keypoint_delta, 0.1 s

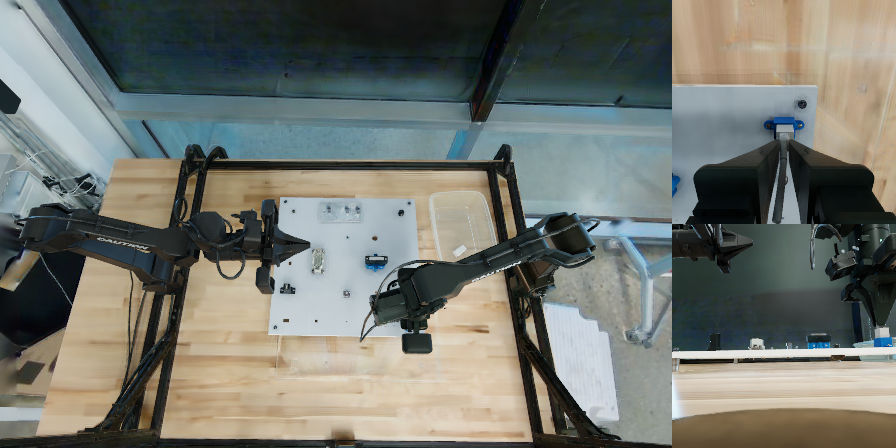R 169 953 204, -1 100 -3, -1 -3 -100, 8. Camera 1031, 0 91 43, 100 0 0

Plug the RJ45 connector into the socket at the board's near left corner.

R500503500501499493501500508
